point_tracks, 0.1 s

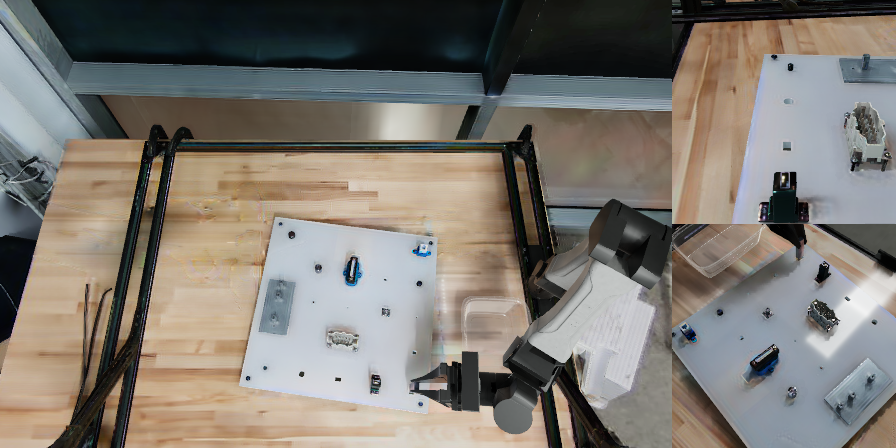R 155 312 909, -94 4 33, 10 -91 41, 13. Camera 1040, 0 -41 -91
0: (482.3, 391.5, 0.870)
1: (416.6, 396.1, 0.902)
2: (417.1, 377.9, 0.916)

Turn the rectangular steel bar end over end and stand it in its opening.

0: (482.0, 392.4, 0.867)
1: (416.2, 393.2, 0.902)
2: (416.5, 382.3, 0.910)
